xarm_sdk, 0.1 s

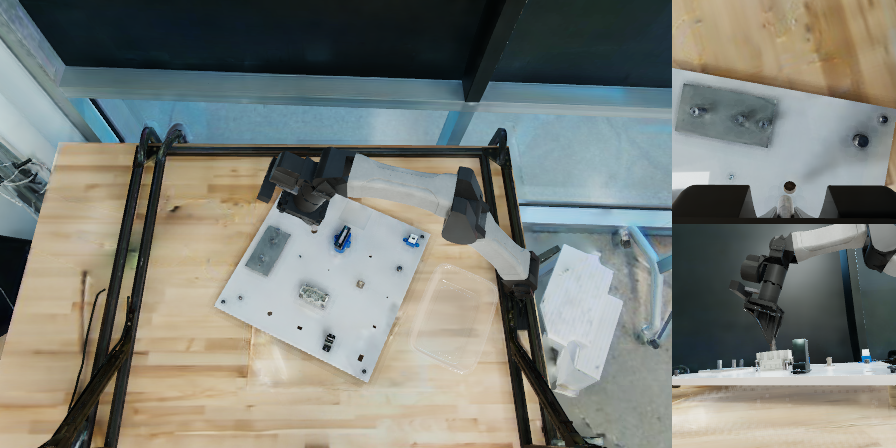R 483 -129 104, 35 -9 -93, -26 -97 -1, 13. Camera 449 296 1067, -2 -40 -92, -100 0 2
arm.set_servo_cartesian([482.9, -129.2, 103.8, -179.7, -21.0, -15.3])
arm.set_gripper_position(151)

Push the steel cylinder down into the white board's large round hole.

arm.set_servo_cartesian([482.7, -131.0, 94.4, -179.8, -20.0, -16.0])
arm.set_gripper_position(0)
